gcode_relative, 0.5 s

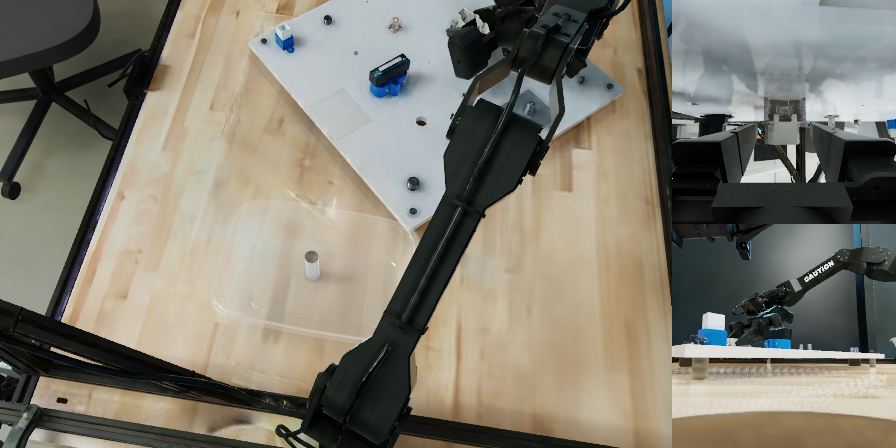R 587 -83 53, 56 64 -53, -75 66 0, 51. Camera -115 2 709, 47 7 -88, 15 -99 1

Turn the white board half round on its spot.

G91 G1 X-22.0 Y4.7 Z34.2 A1.8 B-1.2 C-12.8 S47.2
